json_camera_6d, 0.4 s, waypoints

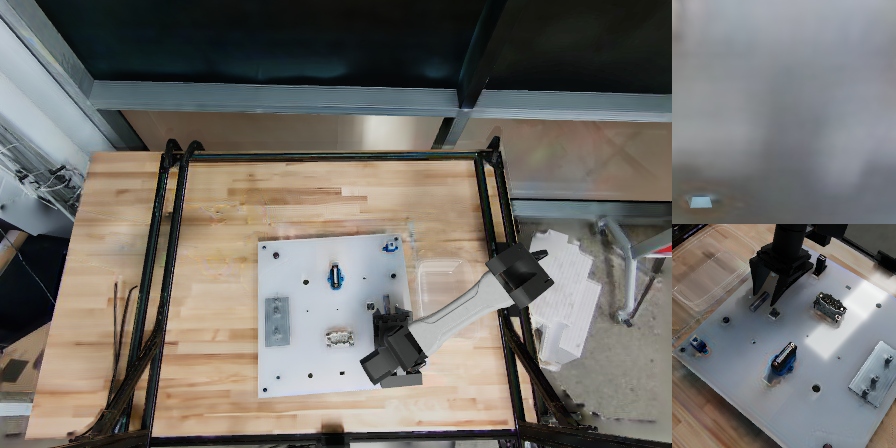R 126 213 1016, -7 2 100, -100 6 -7, 43. Camera 1065, 2 -37 -93
{"arm": {"position": [0.126, 0.213, 1.016], "rotation": [0.065, 0.998, -0.012, -0.996, 0.064, -0.068], "gripper": 0.043}}

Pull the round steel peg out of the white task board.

{"arm": {"position": [0.130, 0.206, 1.000], "rotation": [0.065, 0.995, -0.070, -0.997, 0.062, -0.046], "gripper": 0.042}}
